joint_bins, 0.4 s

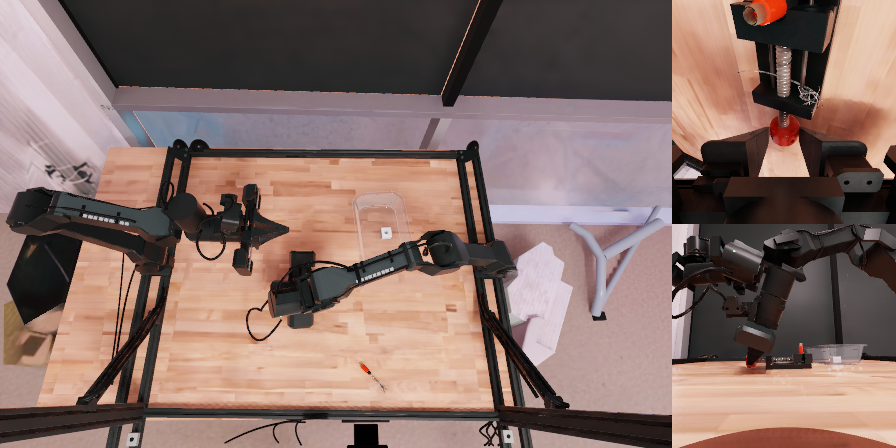R joints 14 139 114 -48 27 7, 532 55 28, 36 -38 -85, 2 91 -40, 32. Camera 464 319 1017, -4 -41 -91, -100 0 4

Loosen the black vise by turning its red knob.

107 113 109 144 63 129 38
